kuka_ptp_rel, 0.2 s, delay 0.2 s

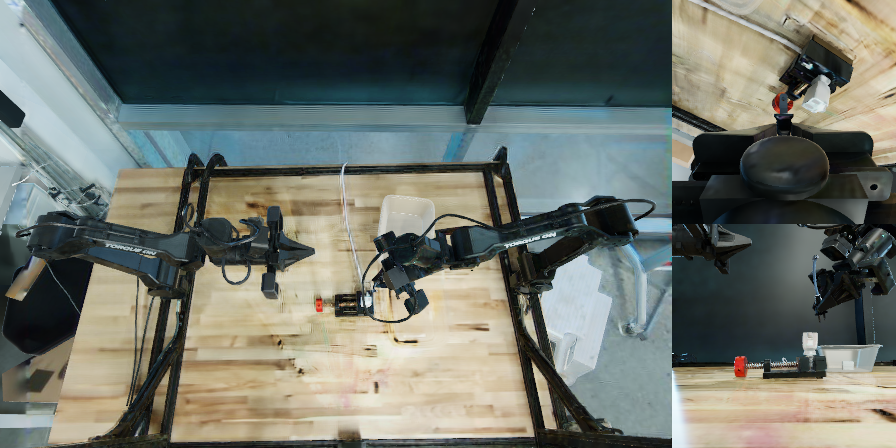R joints 3 84 51 -15 -2 -30, 390 24 133, 67 7 -74, -43 85 -31, 12. Camera 479 300 1034, 1 -43 -90, -100 1 -1

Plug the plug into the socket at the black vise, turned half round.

PTP_REL {A1 2.21, A2 0.81, A3 -3.51, A4 8.60, A5 2.75, A6 8.16}
GRIP(0.0)
